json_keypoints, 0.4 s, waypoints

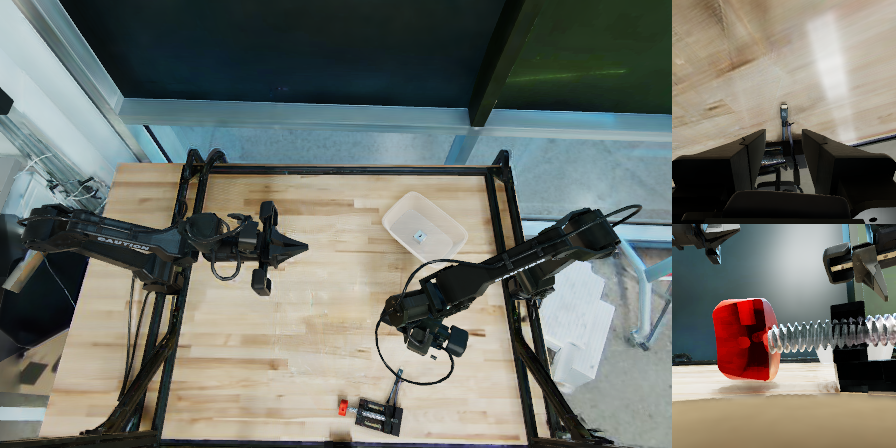R 298 149 94, 15 36 -92, -90 43 2, 32. Camera 470 299 1047, 1 -43 -90, -100 -1 -1
{"arm": {"points": [279.9, 106.4, 204.7, 321.4, 138.3, 93.6, 274.7, 160.6, 94.6]}}

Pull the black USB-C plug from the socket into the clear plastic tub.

{"arm": {"points": [315.7, 185.5, 173.3, 342.9, 188.4, 53.6, 295.2, 208.8, 54.6]}}
